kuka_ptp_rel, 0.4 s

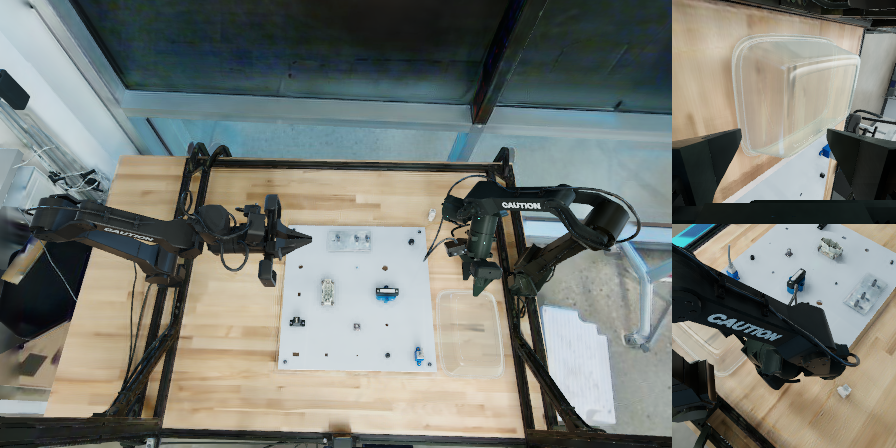R joints -39 86 37 -70 -36 -48, 144 15 76, 6 71 -70, -1 70 71, 80. Camera 474 328 1070, 1 -43 -90, -100 -3 0

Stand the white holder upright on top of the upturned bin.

PTP_REL {A1 2.23, A2 -5.68, A3 4.54, A4 -4.13, A5 3.24, A6 4.33}
GRIP(79.7)
